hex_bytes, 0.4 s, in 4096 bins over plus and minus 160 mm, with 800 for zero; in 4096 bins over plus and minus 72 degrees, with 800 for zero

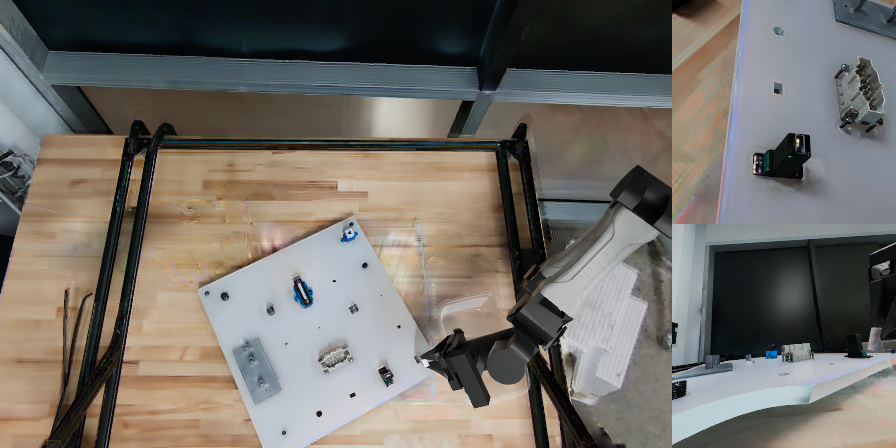R 201 975 114, -80 57 -19, -43 -34 84, 13. Camera 1052, 2 93 38, 100 -2 0

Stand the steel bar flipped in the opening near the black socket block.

7BA7E98358057DD7EFFFF
